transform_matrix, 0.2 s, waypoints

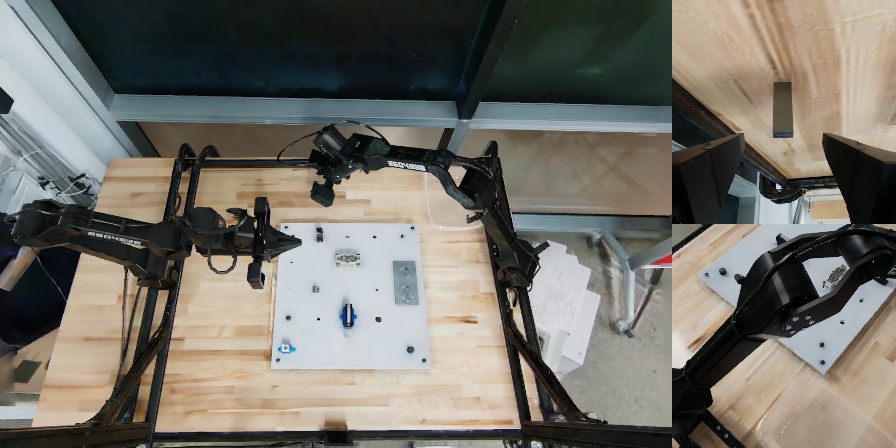R 516 -266 61, 55 -14 -82, 26 96 1, 59. Camera 466 316 1010, 0 -43 -90, -100 0 0
matrix: -0.791 0.264 0.552 0.516 0.224 0.964 -0.140 -0.266 -0.569 0.013 -0.822 0.061; gripper: 0.059

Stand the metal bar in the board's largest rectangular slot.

matrix: -0.793 0.267 0.547 0.520 0.225 0.964 -0.145 -0.267 -0.566 0.008 -0.824 0.047; gripper: 0.060
